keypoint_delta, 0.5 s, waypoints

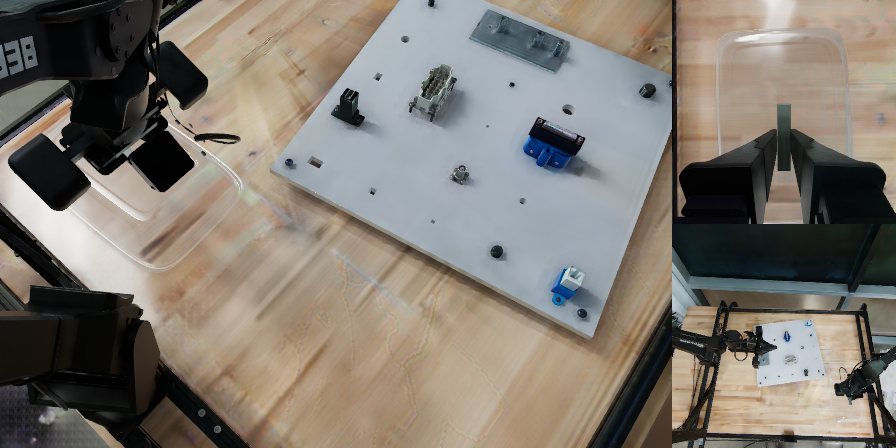R -227 471 334, -32 90 28, 65 -1 76, 10. Camera 551, 1 89 46, 100 -1 0

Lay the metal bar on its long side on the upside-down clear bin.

R500501500480499478520499524
